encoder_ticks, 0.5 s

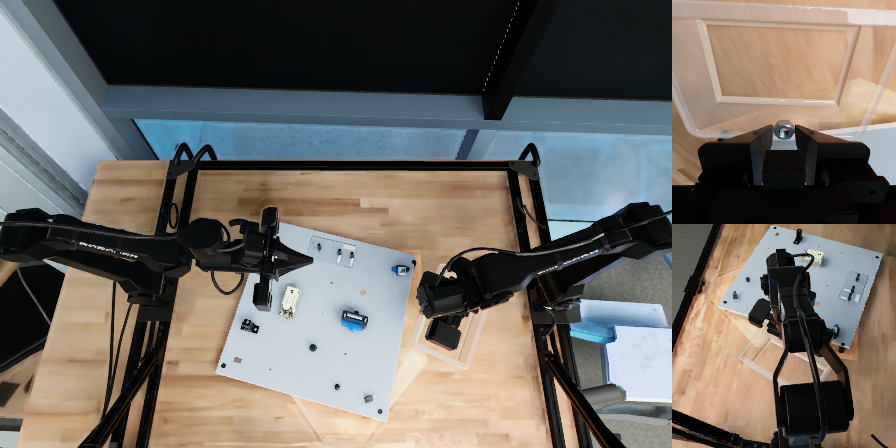R joints 15 82 53 -52 8 36, 259 47 89, 19 -8 -98, 37 93 -1, 21. Camera 470 309 1046, 2 -43 -90, -100 -2 -1
2218,2976,2652,1452,2135,2454,21

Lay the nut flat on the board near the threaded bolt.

2262,3128,2810,1455,2118,2364,7
